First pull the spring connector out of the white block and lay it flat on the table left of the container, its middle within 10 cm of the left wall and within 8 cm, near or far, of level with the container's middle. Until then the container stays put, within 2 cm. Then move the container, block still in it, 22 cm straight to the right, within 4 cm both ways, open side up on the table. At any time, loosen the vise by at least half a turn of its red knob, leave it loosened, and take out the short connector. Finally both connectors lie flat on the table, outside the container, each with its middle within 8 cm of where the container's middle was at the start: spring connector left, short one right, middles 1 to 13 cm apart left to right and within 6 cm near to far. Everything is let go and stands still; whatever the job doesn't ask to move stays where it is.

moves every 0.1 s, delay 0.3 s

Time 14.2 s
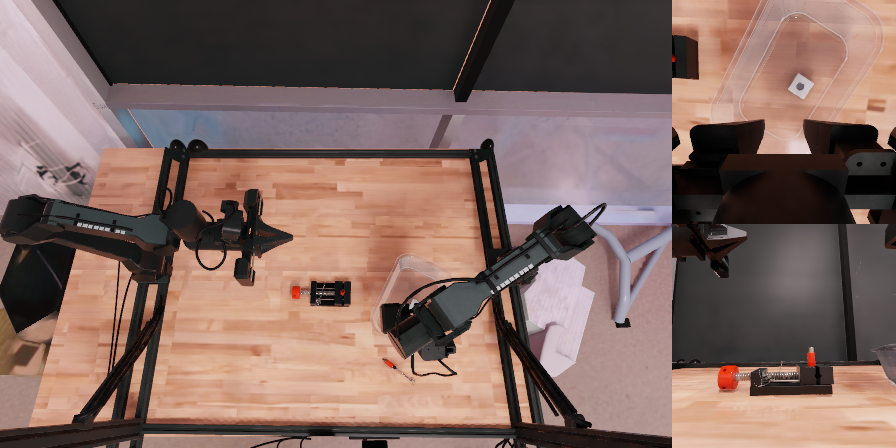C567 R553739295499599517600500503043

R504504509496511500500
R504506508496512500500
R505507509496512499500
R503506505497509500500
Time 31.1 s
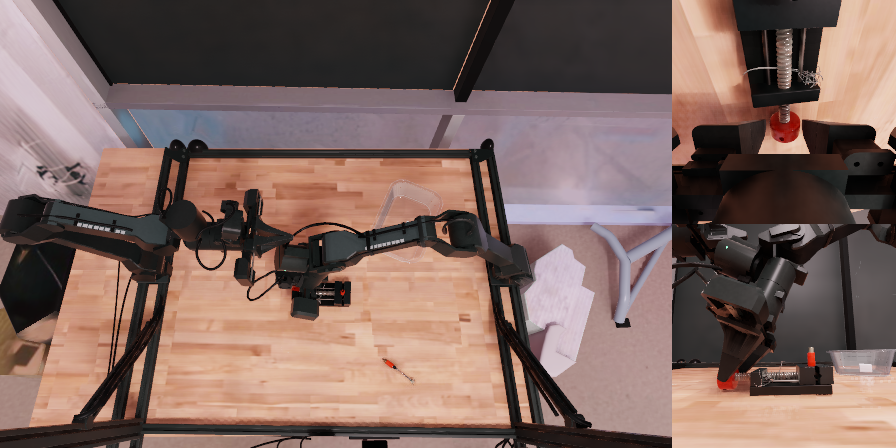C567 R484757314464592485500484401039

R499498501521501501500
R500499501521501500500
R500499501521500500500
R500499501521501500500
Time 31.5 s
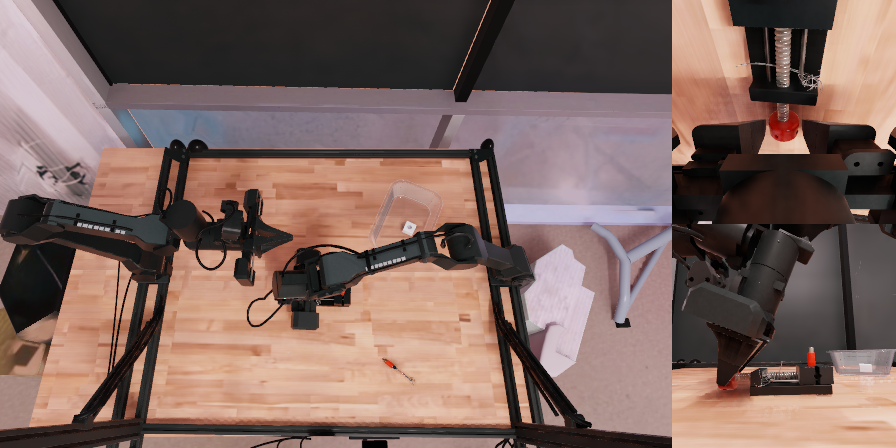C567 R484757314465593512501513401039

R499499501521501500500
R500499500521500500500
R500499500513500500473
R499499500504501500473
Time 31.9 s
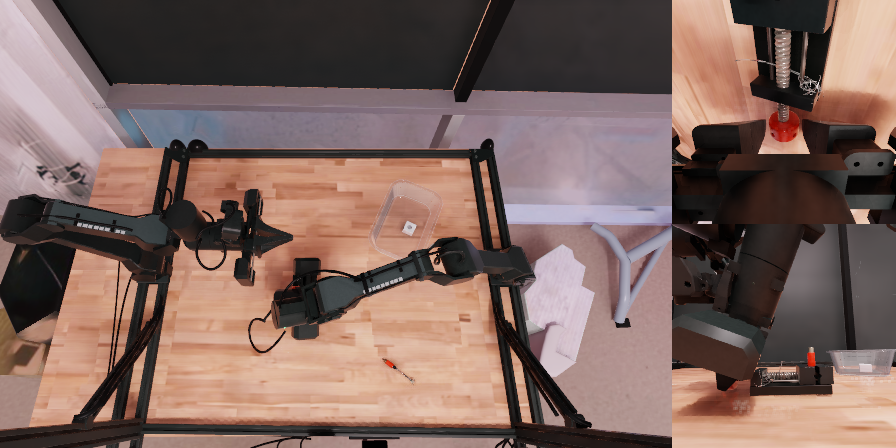C567 R484756314466585539501542409039

R499500500499501500481
R499500500499500500481
R500500499500500500481
R499500499491500501490
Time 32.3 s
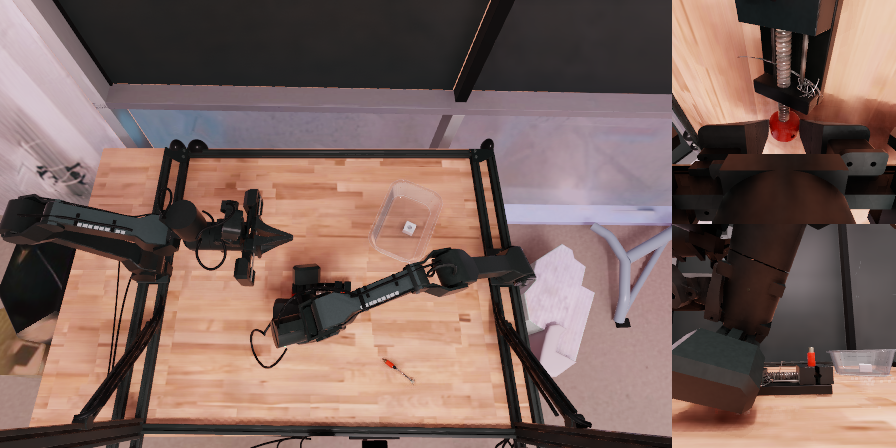C567 R485756314466579552502556417032

R499501499483499501490
R499500499478500501490
R499501499478500500490
R500501499478499500490
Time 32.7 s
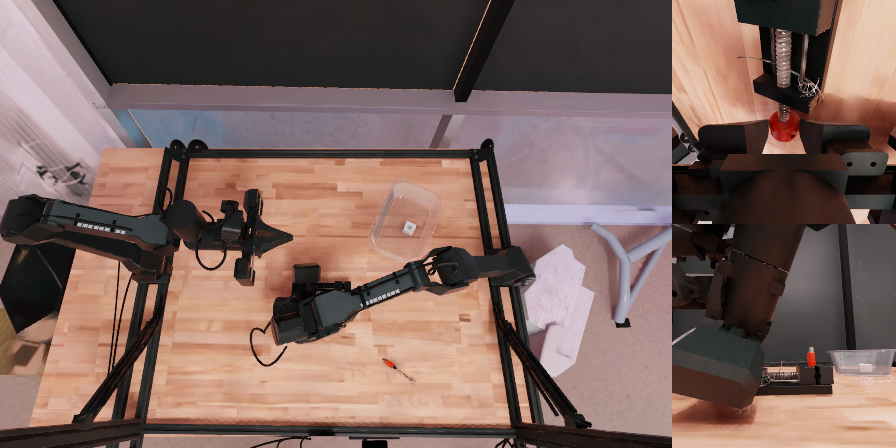C567 R484756314466582546501550413032

R499501499478499500490
R499501498479499500490
R500501499479500500490
R499500499479500501490
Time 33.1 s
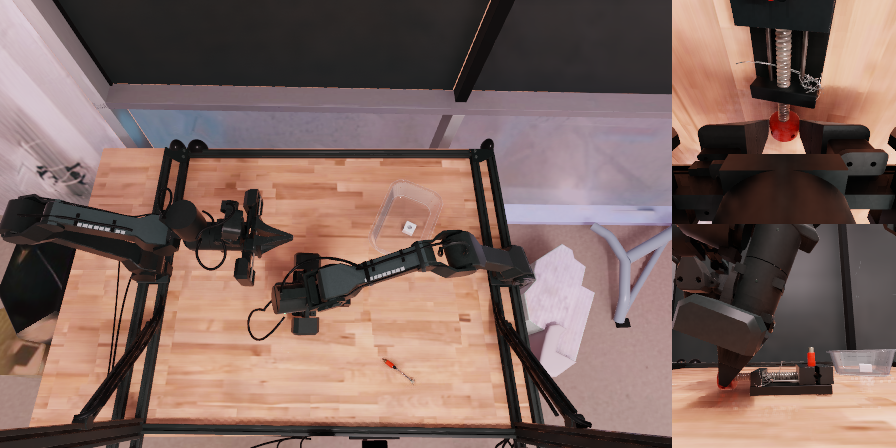C567 R484756314465592520501521402032

R500502499478500500490
R500501499478500500490
R499500499478499501490
R500501499479499500490
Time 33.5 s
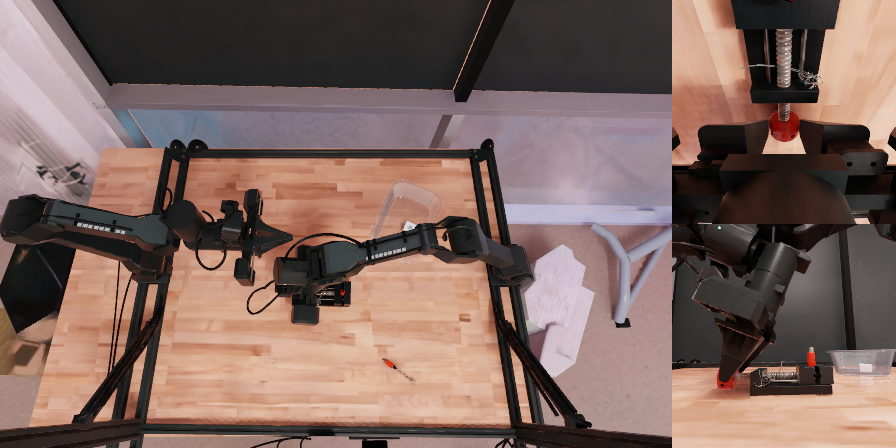C567 R484757314464593493500492400032

R500500500479500500490
R500500499479500500490
R500501500479500500490
R500500500495500500514
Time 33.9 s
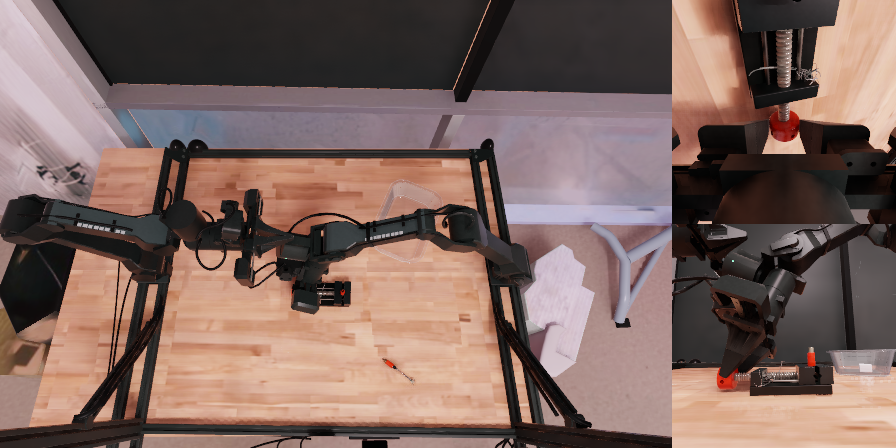C567 R484757313463586466500463407032

R500501500512500500507
R499501500522500500505
R499499501522500500500
R499499502521501500500
